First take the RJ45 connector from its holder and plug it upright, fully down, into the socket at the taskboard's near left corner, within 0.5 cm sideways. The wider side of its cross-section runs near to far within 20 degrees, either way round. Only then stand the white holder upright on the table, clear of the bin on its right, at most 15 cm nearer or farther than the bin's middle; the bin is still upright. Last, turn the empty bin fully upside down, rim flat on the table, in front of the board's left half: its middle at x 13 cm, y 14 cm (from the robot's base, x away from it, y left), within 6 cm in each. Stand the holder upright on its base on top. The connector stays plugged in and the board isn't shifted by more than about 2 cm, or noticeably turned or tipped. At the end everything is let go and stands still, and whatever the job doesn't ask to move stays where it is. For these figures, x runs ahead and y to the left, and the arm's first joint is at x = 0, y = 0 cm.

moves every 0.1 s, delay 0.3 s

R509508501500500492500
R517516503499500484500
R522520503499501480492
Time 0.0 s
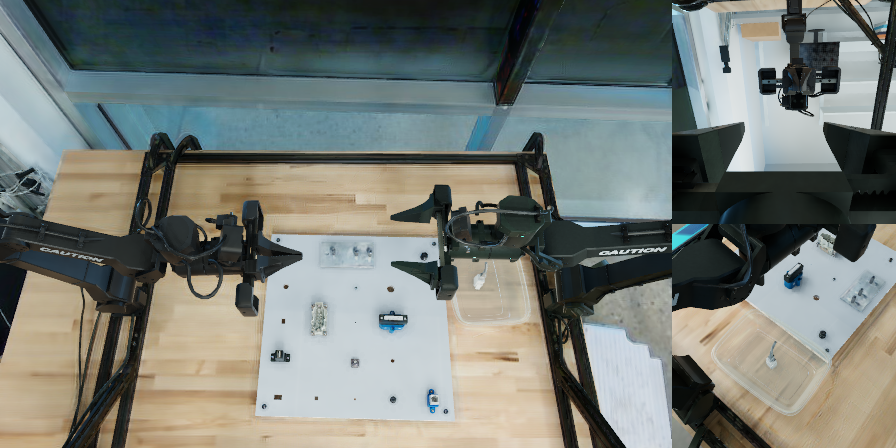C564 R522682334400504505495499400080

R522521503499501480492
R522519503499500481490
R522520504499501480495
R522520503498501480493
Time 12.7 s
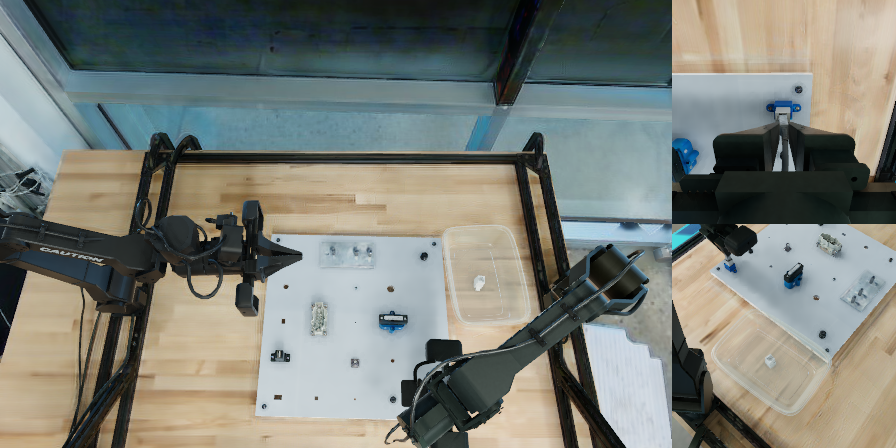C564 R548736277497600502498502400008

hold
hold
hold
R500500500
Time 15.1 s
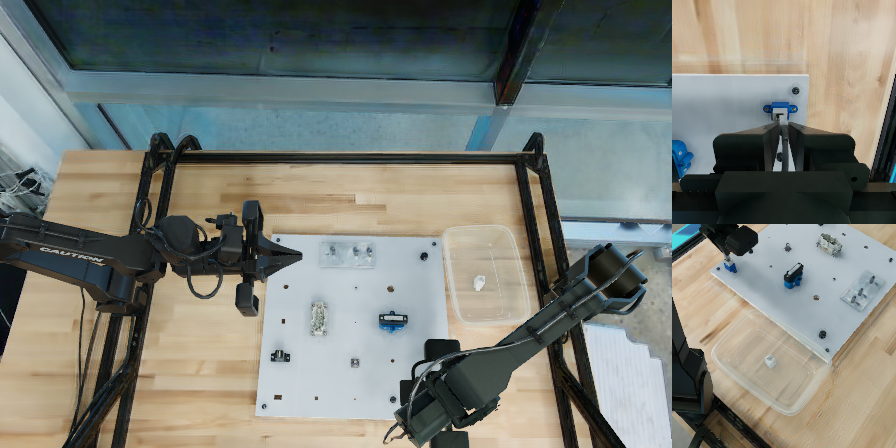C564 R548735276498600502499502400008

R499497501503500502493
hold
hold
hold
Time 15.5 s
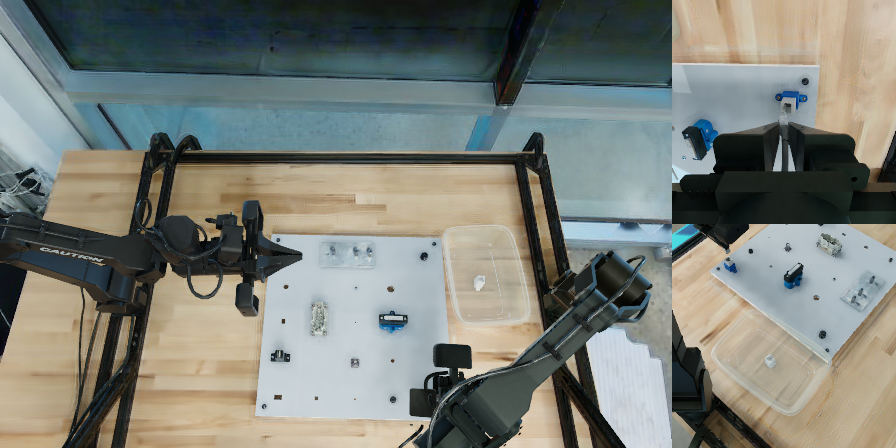C564 R547731277488598517497517402008

hold
R500502500
R500504500
R500506500
R500506500
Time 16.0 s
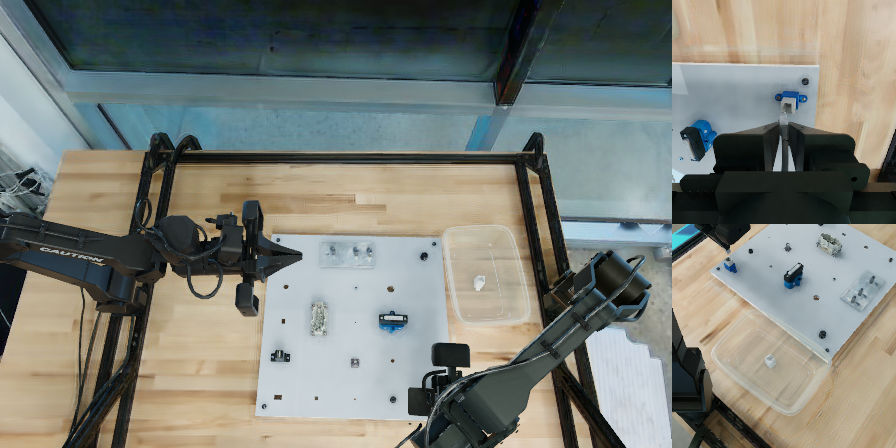C564 R547731277489598517497517401008

R501507500501500501493
R501506500
R501506500
R500505500
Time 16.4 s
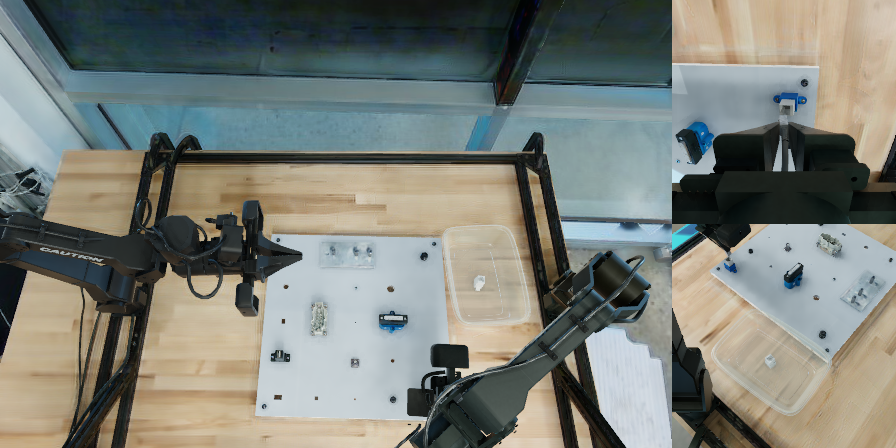C564 R547733277489598517497517401008

R500505500
R500505500
R500504500
R500504501
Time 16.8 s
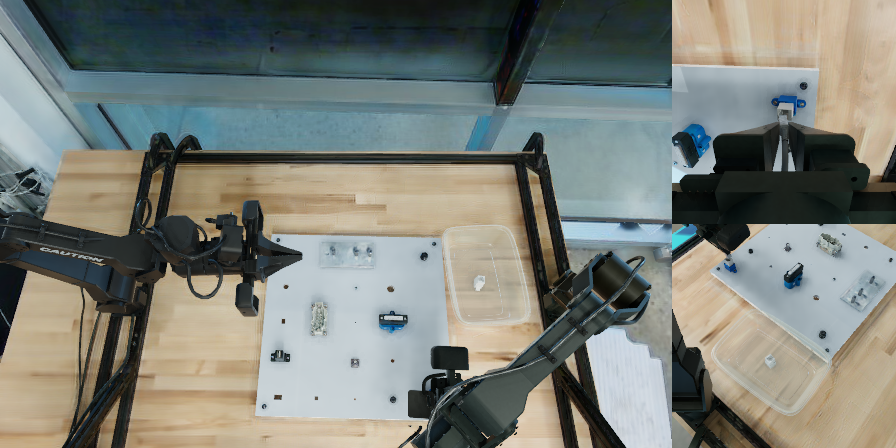C564 R547735277488598517498517402008

R500500500
R500500500
R500500500
hold
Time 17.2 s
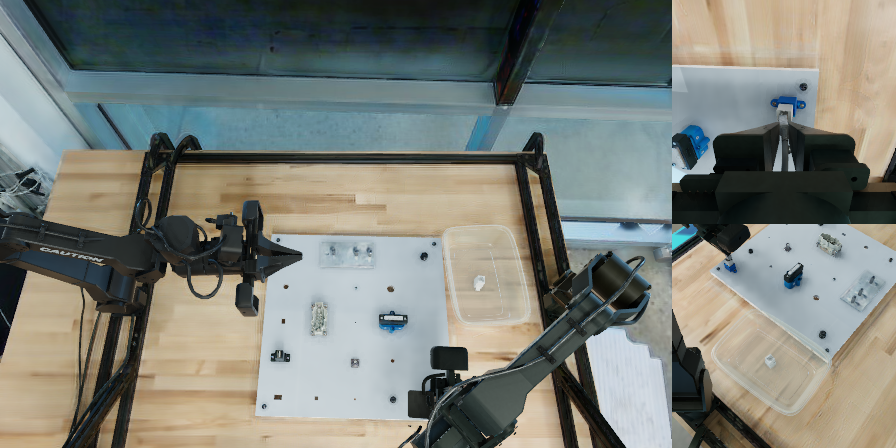C564 R547736277487598517498517401008

hold
R501500499
R503501498
R503501498
R504501499
R504501498
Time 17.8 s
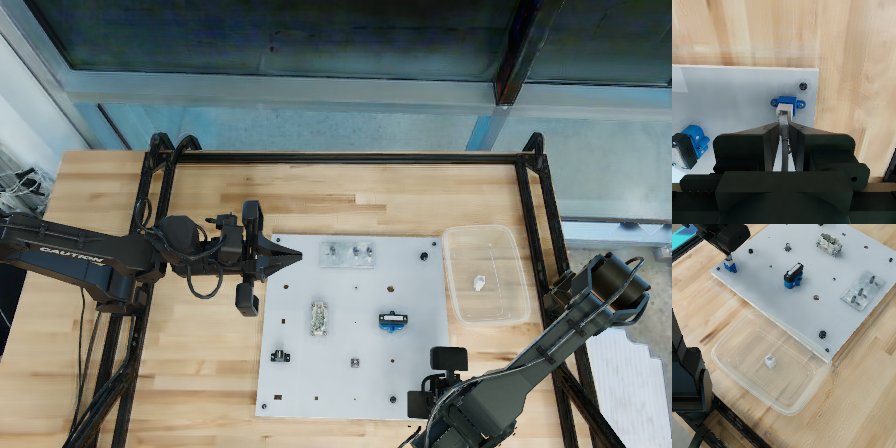C564 R547736277487598517497517402008

R504501498
R503501499497500497493
R501501500494499495493
R501501500493499495493
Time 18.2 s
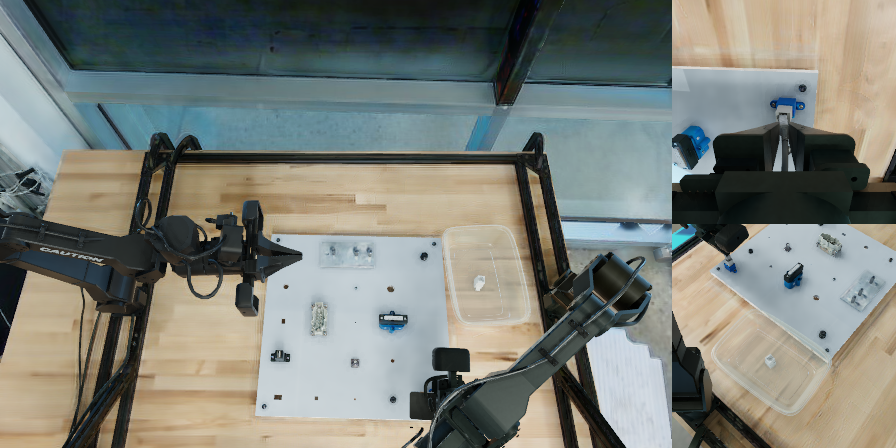C564 R548736277487597518497518402008

R501502500493499496493
R500503500494500496493
R500503500494499495493
R501503500493499495493
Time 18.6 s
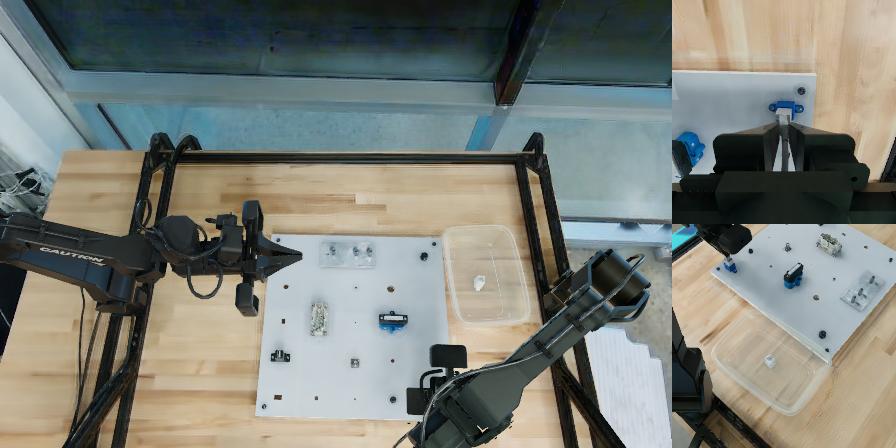C564 R548736277492599512498511401008

R500504500493499495493
R500504500496500497493
R499502500
hold
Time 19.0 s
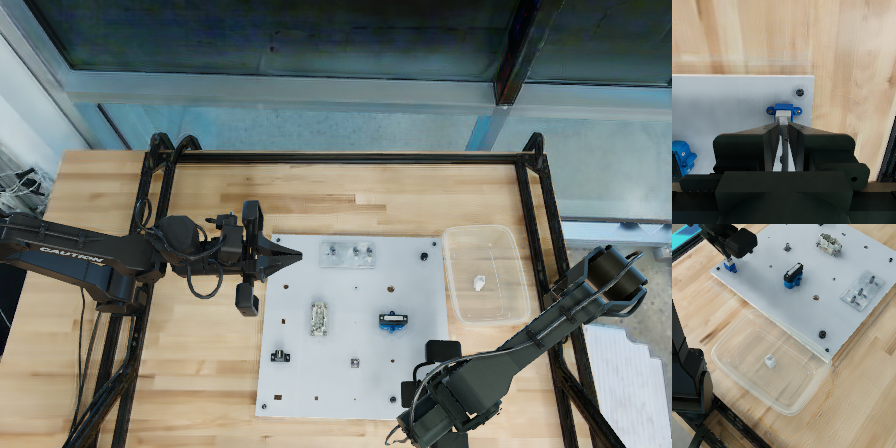C564 R548738277498600503499503400008

R500502500
R500503500
R500504499
R500500500
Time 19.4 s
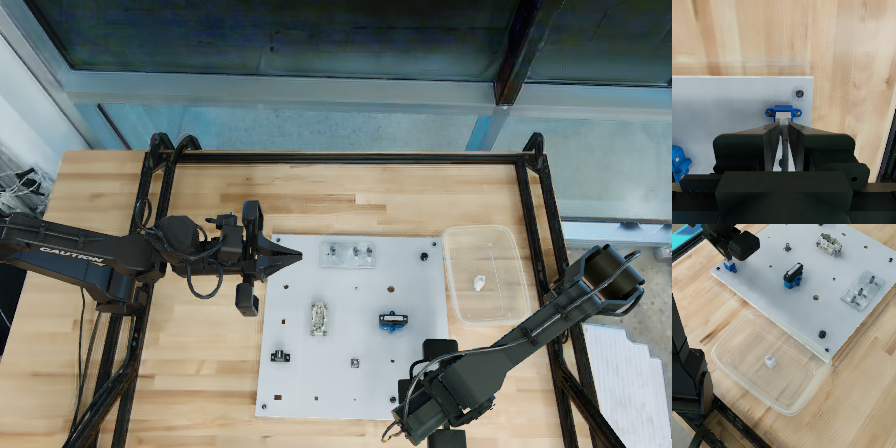C564 R548739277500600500499500400008

R500500500
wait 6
R499501501
R498503502
R499504501
R500500500
R500500500
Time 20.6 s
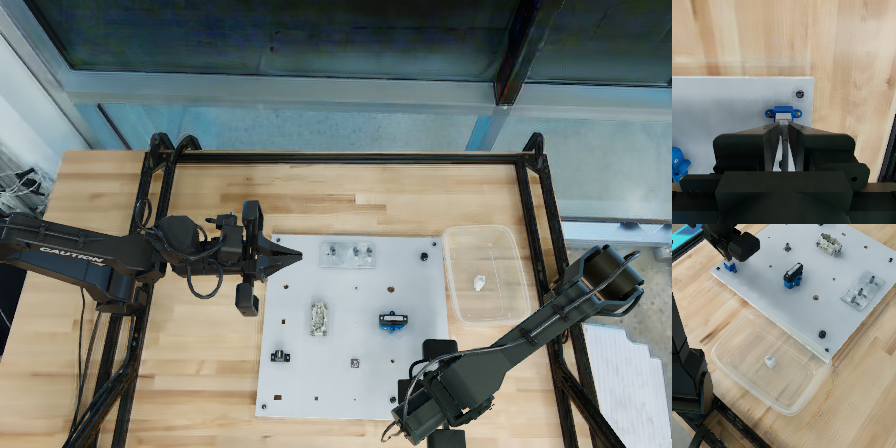C564 R548739277500600500499500400008

R500500500
R500499501
R500499501
hold
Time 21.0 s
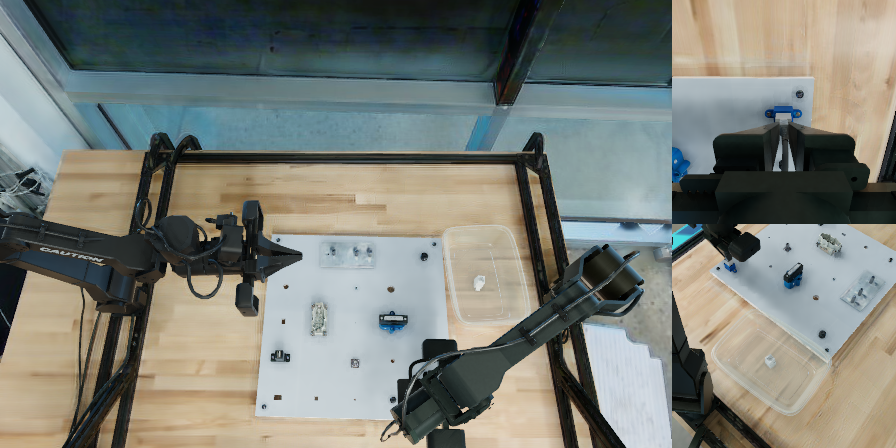C564 R548739277500600499499499400008

R501501500
R502503501
R502504501
R501505501
R500500500
R500500500
hold
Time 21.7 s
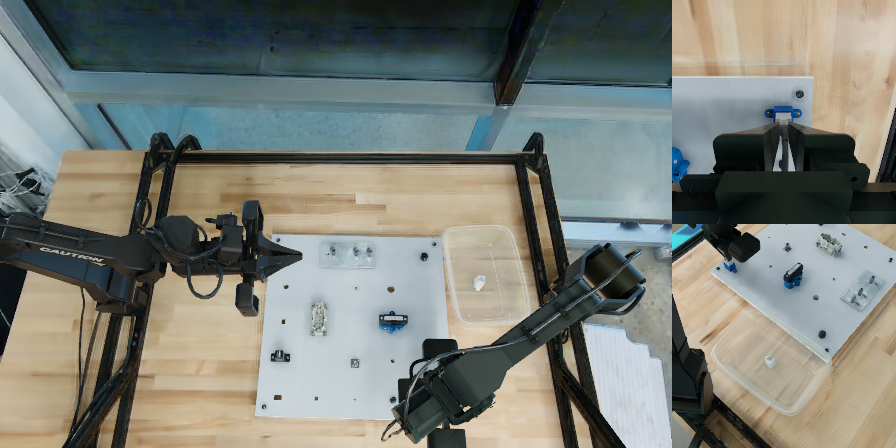C564 R548739277499600499499499400008

R501502500
R501502500
R501503501
R502504502
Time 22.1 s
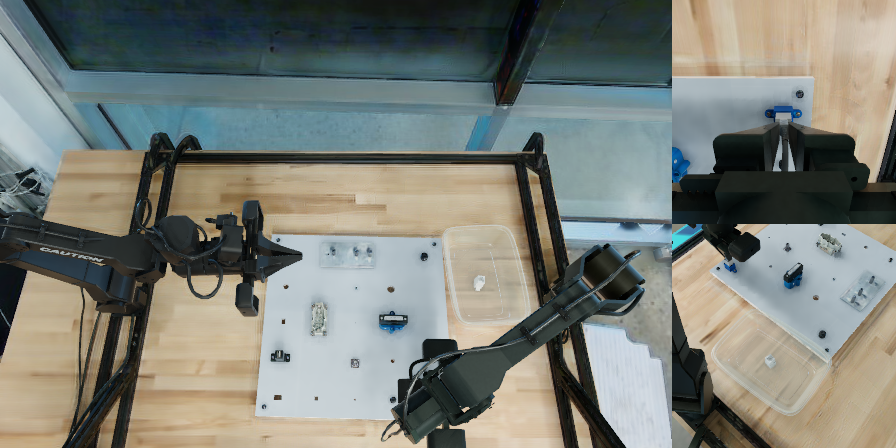C564 R548739277500600499499499400008

R502505501
R502506501
R500500500500500500493
R500500500
R500501500
hold
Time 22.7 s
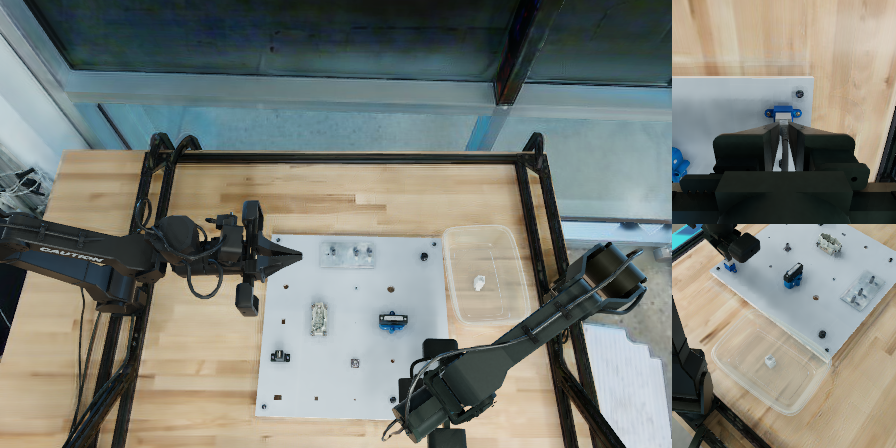C564 R548739277499600498499498400008

hold
R501501500500500500523
R501501500500500500523
R500501500500500500518
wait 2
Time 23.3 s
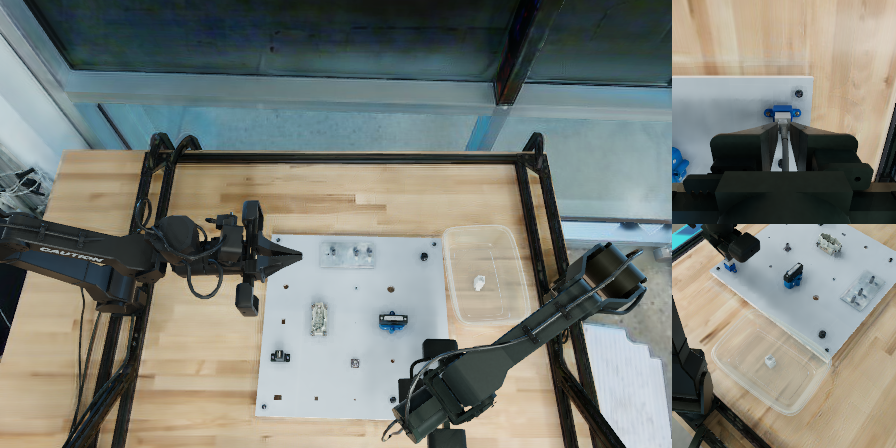C564 R548739277498600498499498400019

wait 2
R504482500501500499500
R509465501
R519461507
R529468515
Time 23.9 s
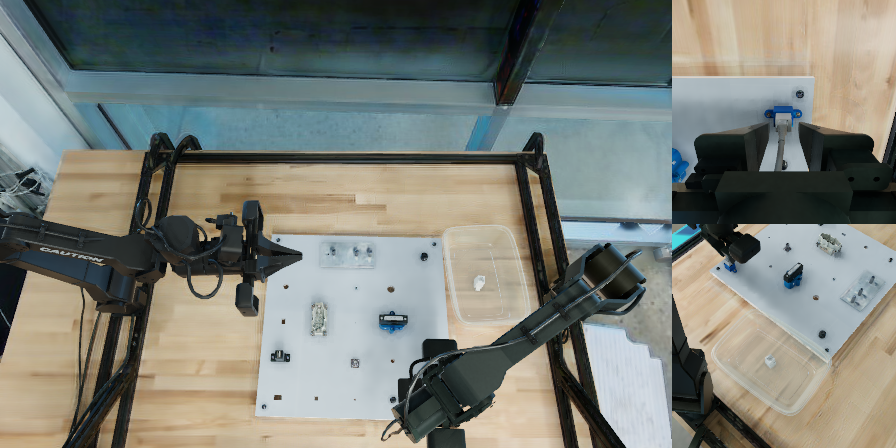C564 R547739277499600499499499400029

R528483523
R525496528501501499500
R521503529
R516504531500502500500
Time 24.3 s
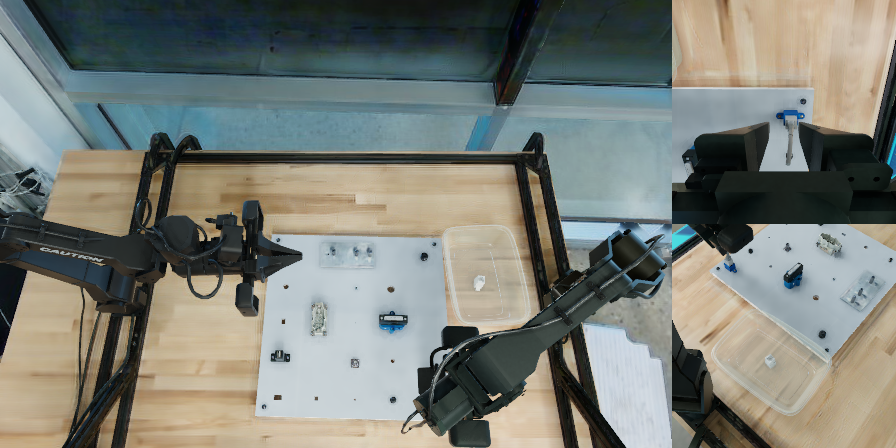C564 R556726281499600499499499400029

R511506534500503500500
R509506535
R509507535500502500500
R509507535500503500500
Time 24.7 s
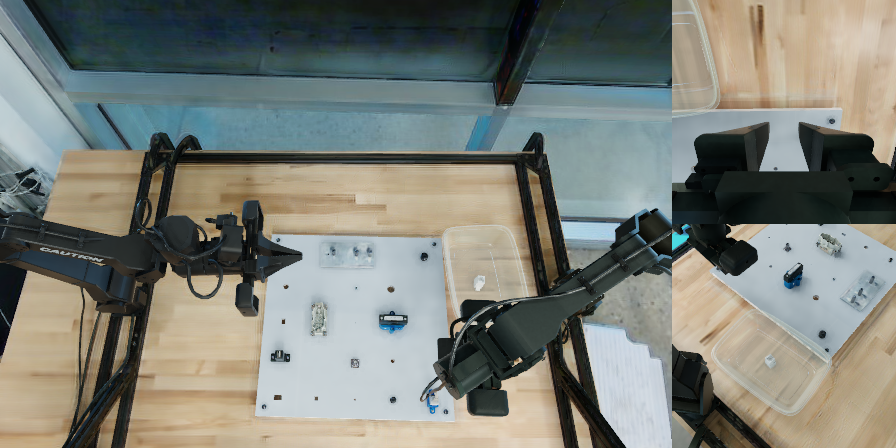C564 R564726293500600500497500400029

R508507535500503500500
R509506535500503500505
R509506535500503500505
R509507535
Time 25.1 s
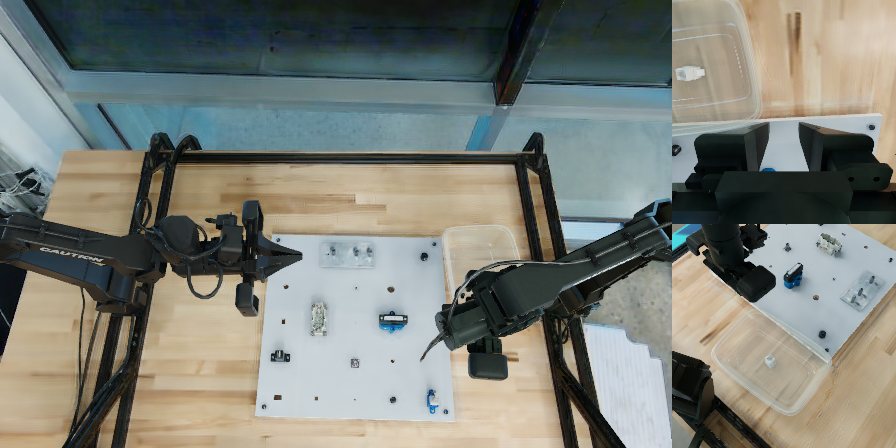C564 R568728307500600500493500400029

R509508534500502500500
R508509534500503500500
R508509531
R505505520
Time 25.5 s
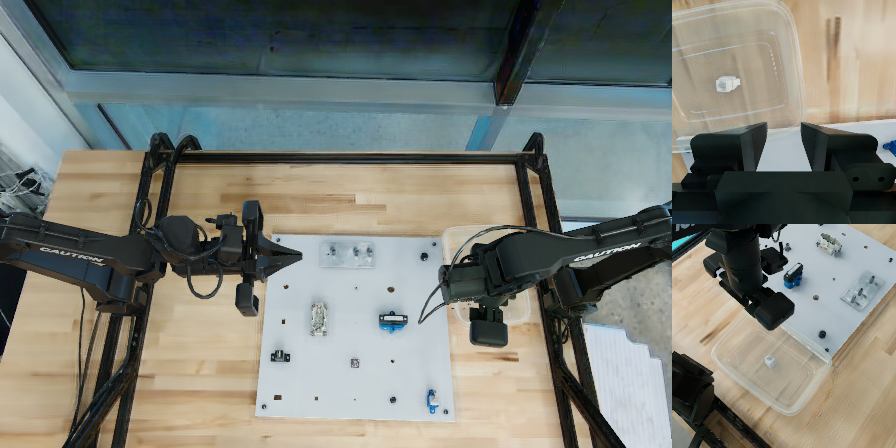C564 R571731321500600500489500401033

R504508513
R503512511500501500500
R504514510
R503511508
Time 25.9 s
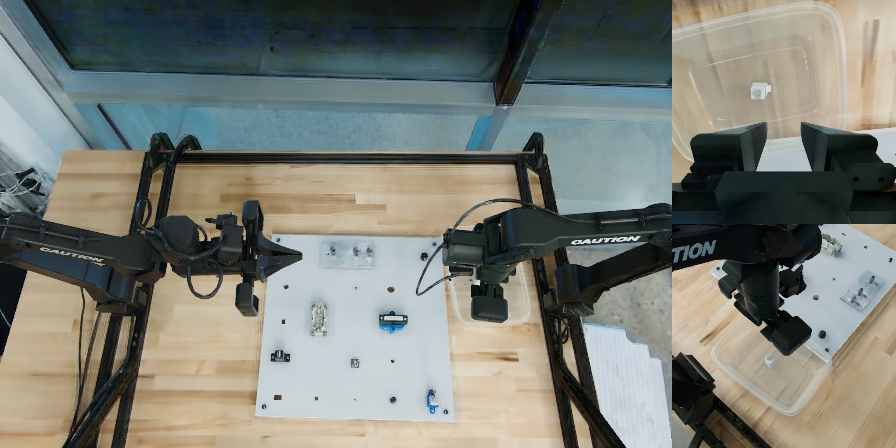C564 R574734331500600500487500401033

R502509507
R502507505
R501505504
R501505504
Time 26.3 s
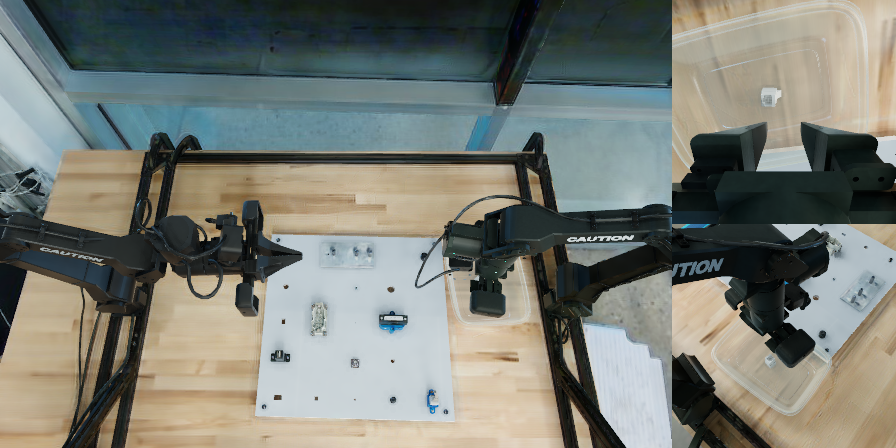C564 R576738335500600500486500401033

R501505504
R501505503
R501504503
R501502502
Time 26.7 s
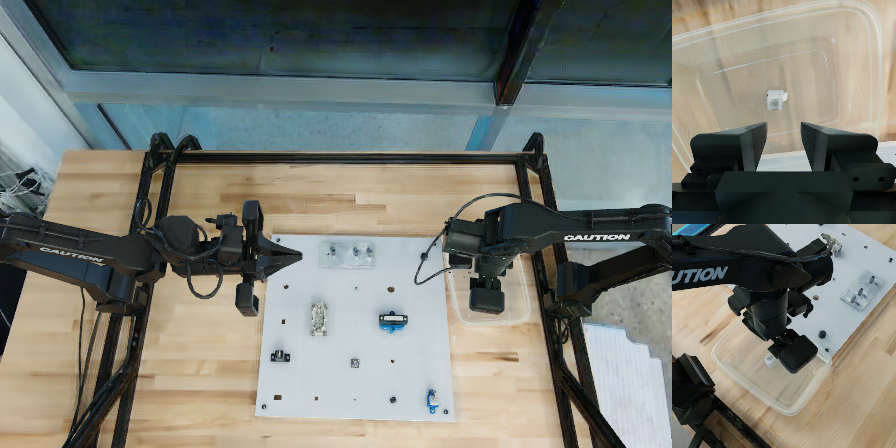C564 R576740337500600500486500401033

hold
hold
hold
R506508500
